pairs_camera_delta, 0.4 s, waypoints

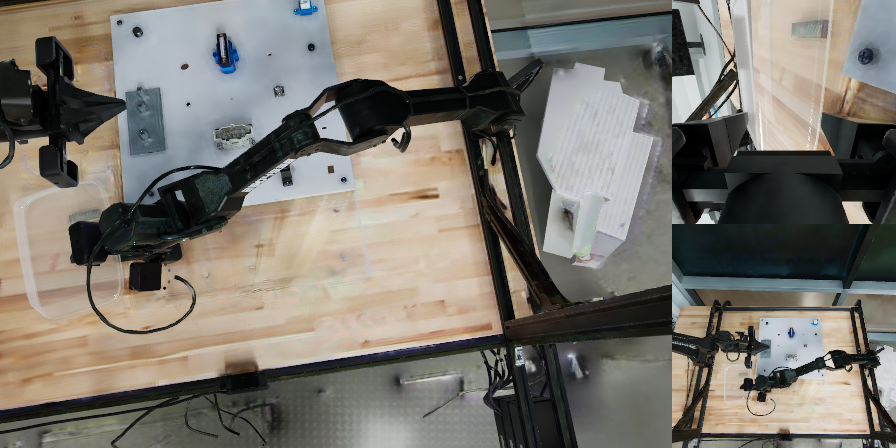R -375 53 941, -82 32 47, 51 4 86, 79. Camera 983, 0 -22 -98

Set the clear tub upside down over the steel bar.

position x=+3 y=+0 z=+2 rotation rx=+0.0 ry=+1.1 rz=-0.3 grip=+1
